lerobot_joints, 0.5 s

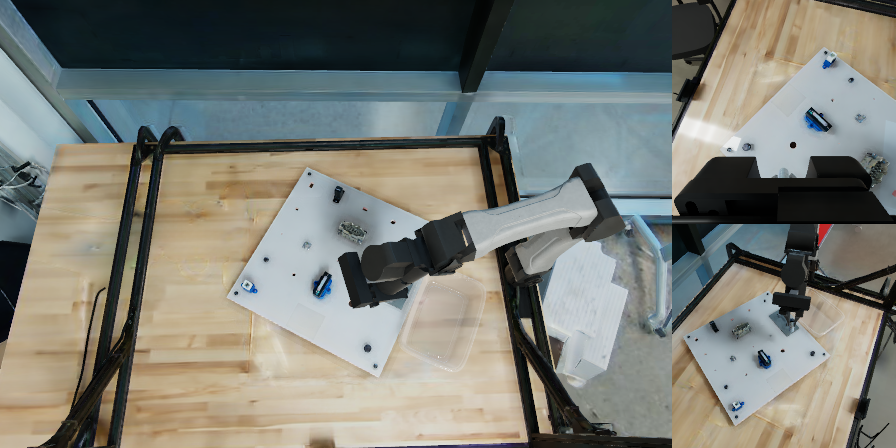R joints 12 88 75 -45 0 -2, 349 75 152, 52 12 -85, 25 -97 1, 13. Camera 439 309 1046, -2 -40 -92, -100 3 0
{"j1.pos": 12.2, "j2.pos": 88.4, "j3.pos": 75.4, "j4.pos": -45.0, "j5.pos": -0.3, "j6.pos": -2.2, "grip.pos": 18}

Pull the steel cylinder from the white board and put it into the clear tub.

{"j1.pos": 17.5, "j2.pos": 75.1, "j3.pos": 63.4, "j4.pos": -50.9, "j5.pos": -1.6, "j6.pos": -3.2, "grip.pos": 0}
